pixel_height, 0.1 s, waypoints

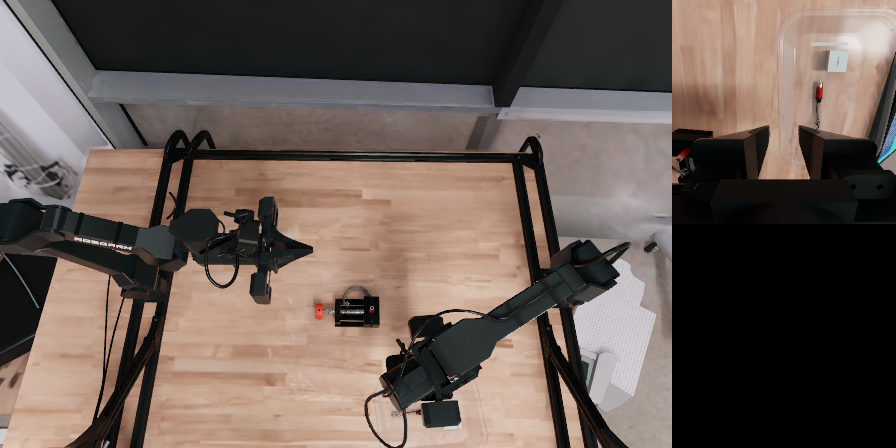R 171 925 120, 0 100 -1, 8 -1 -100, 27. Camera 1057, 0 90 43, 100 0 0

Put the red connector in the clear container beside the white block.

R426361145501500500501
